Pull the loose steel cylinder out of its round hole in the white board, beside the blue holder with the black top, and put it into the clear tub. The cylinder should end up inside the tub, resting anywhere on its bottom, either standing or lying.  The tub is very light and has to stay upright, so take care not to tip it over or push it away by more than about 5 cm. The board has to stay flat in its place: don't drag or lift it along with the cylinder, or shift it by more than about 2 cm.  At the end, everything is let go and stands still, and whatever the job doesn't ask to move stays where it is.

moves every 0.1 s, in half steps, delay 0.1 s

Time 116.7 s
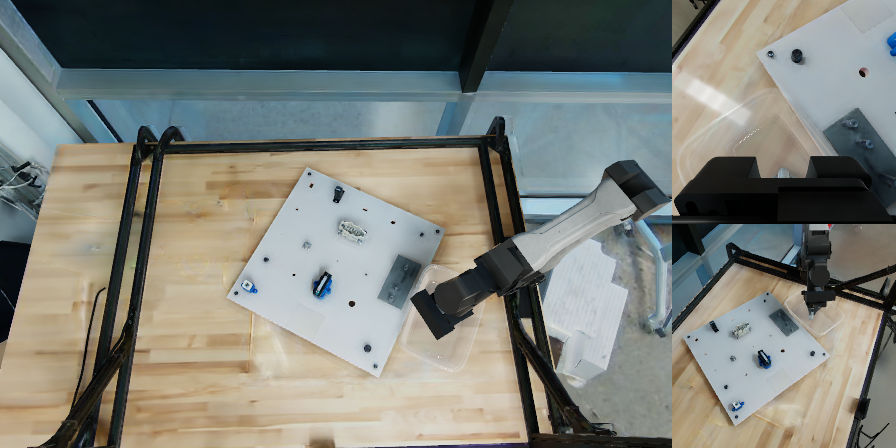C566 R558752308458588477449498586013

R504502500
R504502500
R504502500
R504502500
R504502500
R504502500
R504502500
R504502502
R504502502
R504502502
R504502502
R504502502
R504502502501500498536
R504502502501500498536
R502502501501500498532
R495496502503502504510
R492492503
R491492505
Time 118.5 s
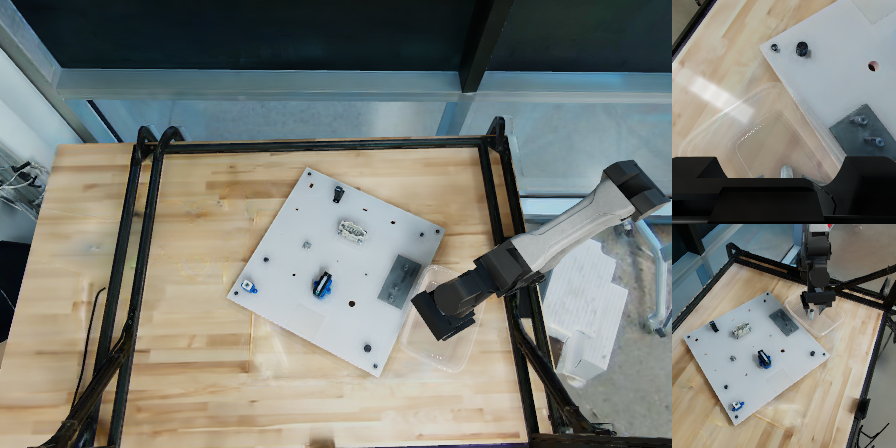C566 R559753307461589476448501586047

R490492506
R491492505
R496468507
R504446511
R505406509
R502378505
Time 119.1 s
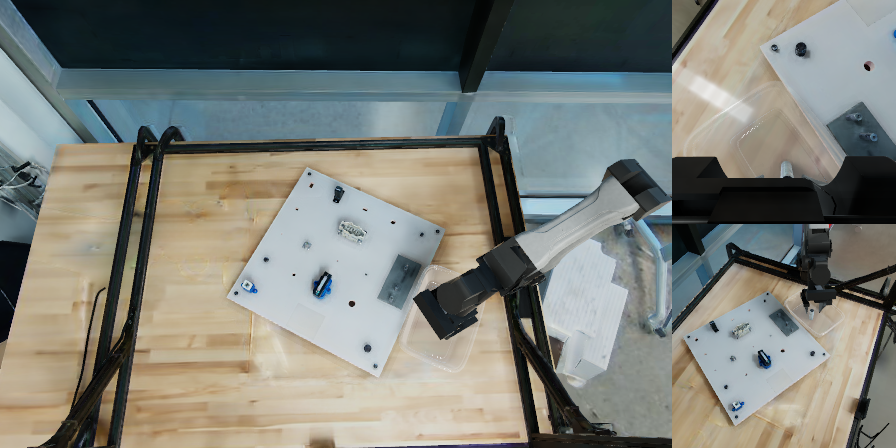C566 R560748308460588476449499586047

R502374505
R507388508
R516436512504500491500
R522474515505500489500
R521502512508500488500
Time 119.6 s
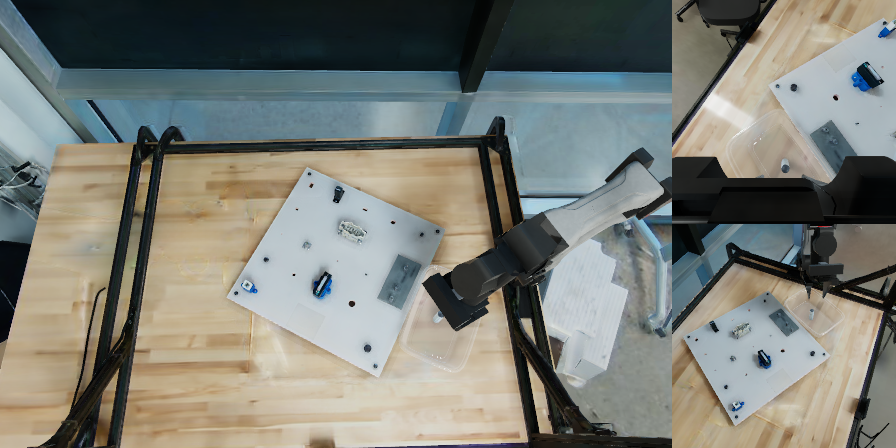C566 R558727307456586475449499586047

R515504510504498491500
R506500505
hold
hold
R496496500
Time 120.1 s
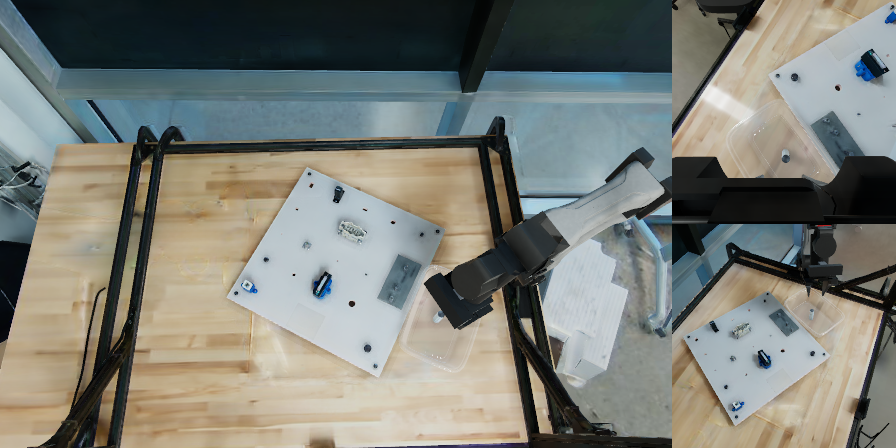C566 R560728308460589477449499586047

R494496499
R496496498
R496498498
hold
hold
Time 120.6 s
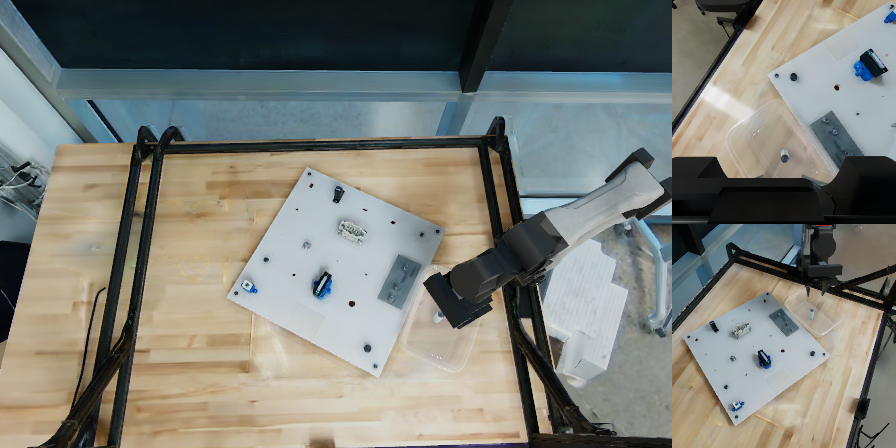C566 R560728309460589477449499586047

hold
hold
hold
hold
hold
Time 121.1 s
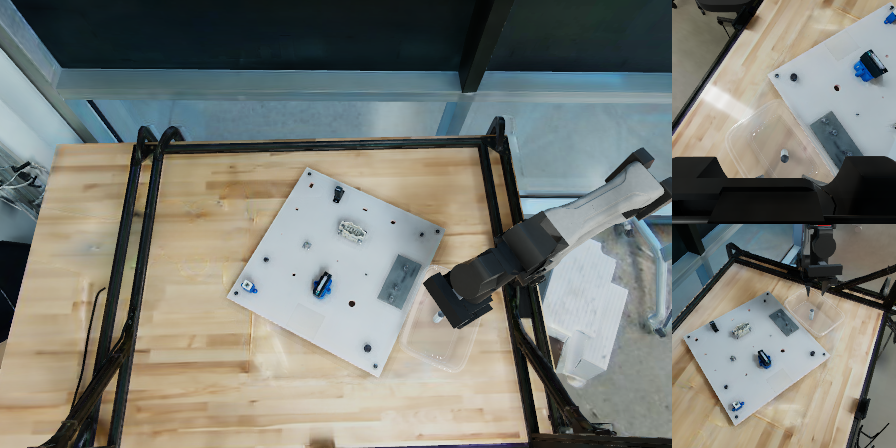C566 R560728309460589477449499586047

hold
hold
hold
hold
hold
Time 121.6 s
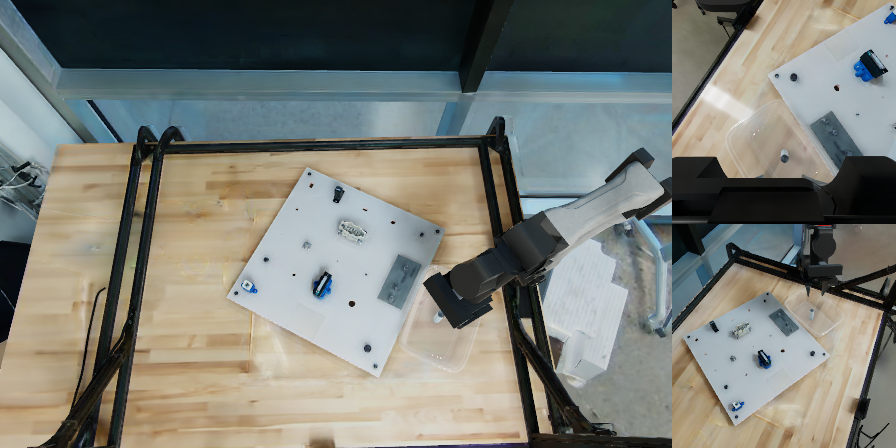C566 R560728309460589477449499586047

hold
hold
hold
hold
hold
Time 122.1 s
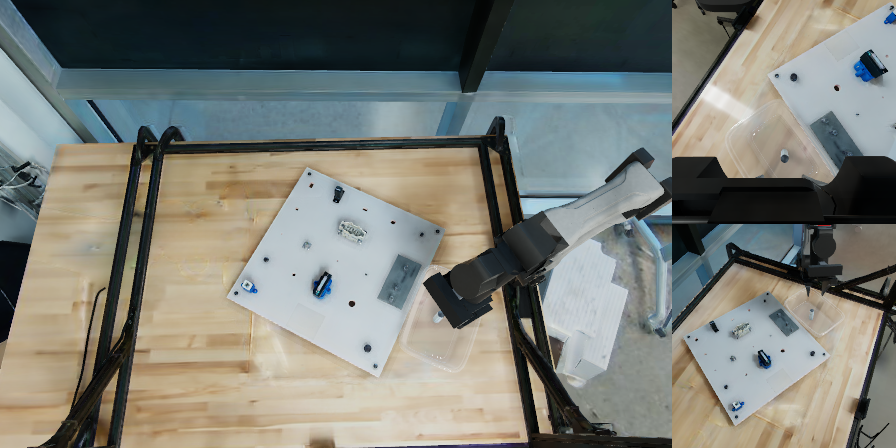C566 R560728309460589477449499586047

done
